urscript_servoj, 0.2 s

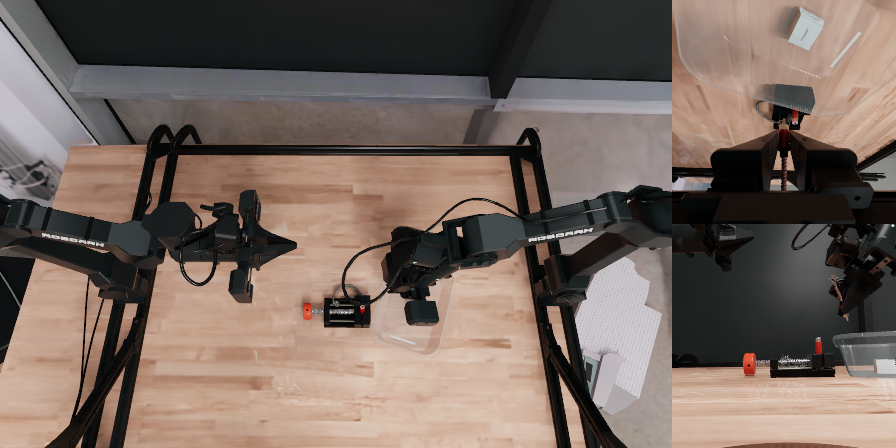R joints 3 84 56 -32 -3 -3, 357 28 119, 51 7 -86, -12 99 1, 10. Camera 457 319 1016, 1 -43 -90, -100 -2 -1
servoj([0.0554, 1.4671, 0.9818, -0.5519, -0.0452, -0.0514])
rq_move(222)

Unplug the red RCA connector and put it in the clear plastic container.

servoj([0.0228, 1.4736, 1.0511, -0.8754, -0.0362, -0.0953])
rq_move(255)
